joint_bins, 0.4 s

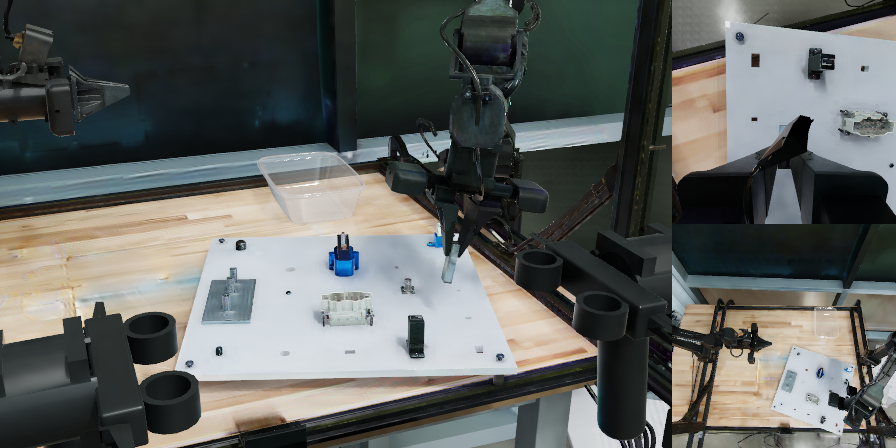R joints 57 94 70 -57 8 161, 195 260 124, 20 5 -98, 95 -25 18, 10. Camera 629 1070 532, -31 -87 -38, -94 33 -1

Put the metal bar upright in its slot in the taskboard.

145 155 150 132 134 149 0
